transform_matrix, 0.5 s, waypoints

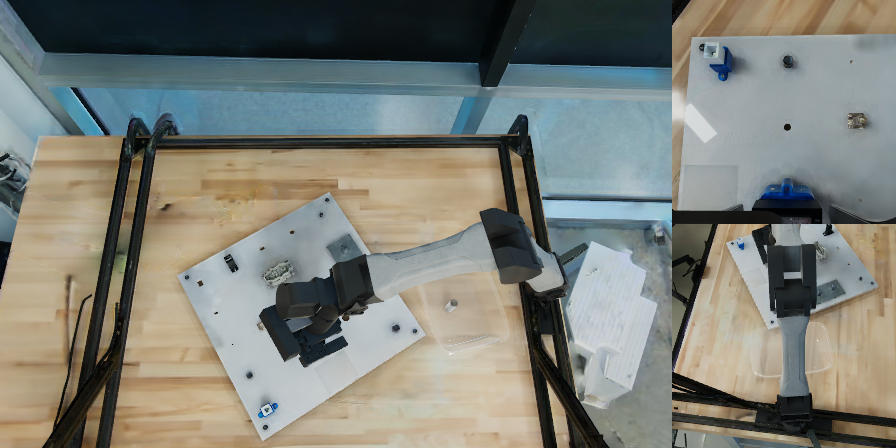R 479 106 69, 39 26 -88, 52 -85 -2, 74. Camera 451 300 1072, -1 -39 -92, -100 0 1
matrix: 0.757 0.521 0.393 0.479 0.453 -0.853 0.259 0.106 0.470 -0.018 -0.882 0.069; gripper: 0.074

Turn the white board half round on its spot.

matrix: 0.751 0.518 0.409 0.484 0.450 -0.855 0.256 0.106 0.483 -0.008 -0.876 0.051
